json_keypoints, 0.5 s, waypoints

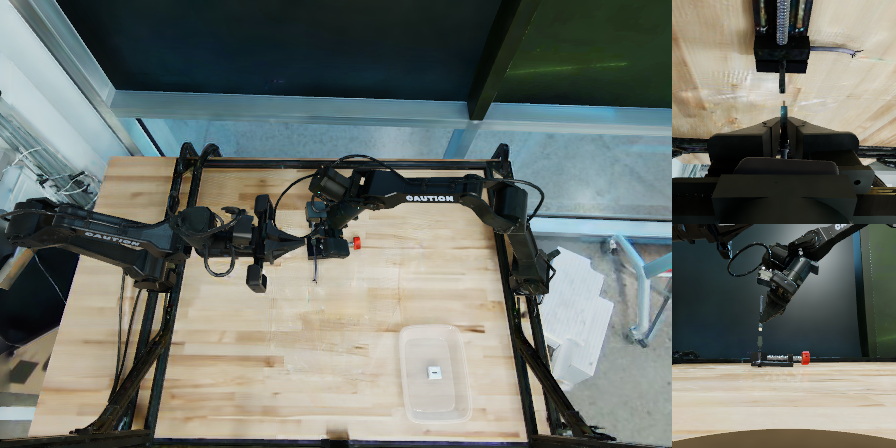R 524 -105 119, 57 10 -82, -15 99 1, 6. Camera 474 297 1031, 0 -42 -91, -100 0 0
{"arm": {"points": [455.7, -116.3, 217.1, 525.5, -117.5, 118.6, 521.7, -91.9, 119.0]}}

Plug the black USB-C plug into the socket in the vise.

{"arm": {"points": [457.0, -117.1, 210.7, 526.4, -115.7, 112.3, 523.5, -95.9, 112.6]}}
